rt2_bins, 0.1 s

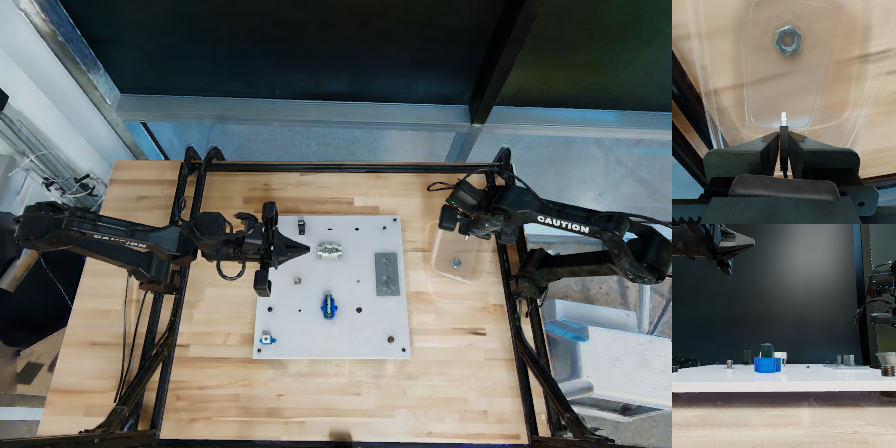R 131 -143 78, -1 -25 -97, 97 -23 5, 7. Camera 476 293 1050, 0 -42 -91, -100 0 0

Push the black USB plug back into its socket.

0 135 127 133 123 125 139 255
